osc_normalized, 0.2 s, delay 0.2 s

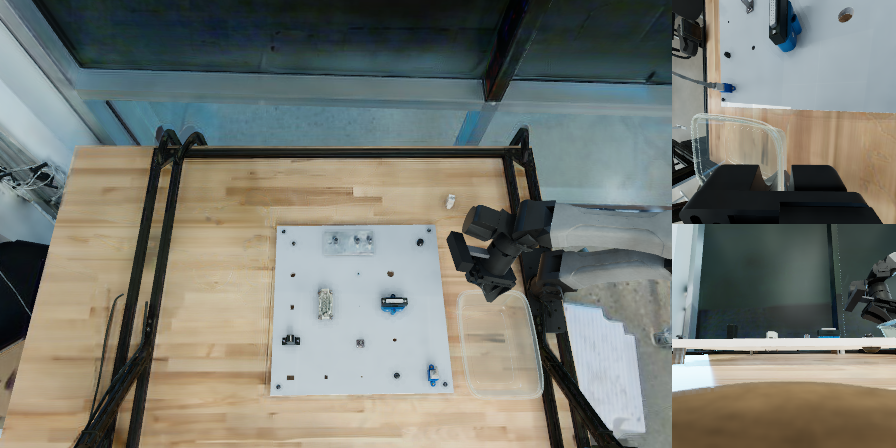R 137 30 62, 27 44 -86, 3 -89 -45, 5. Camera 485 283 1040, -1 -40 -92, -100 0 1

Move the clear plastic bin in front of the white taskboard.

[-0.002, 0.006, -0.028, -0.010, -0.012, 0.030, 1.00]
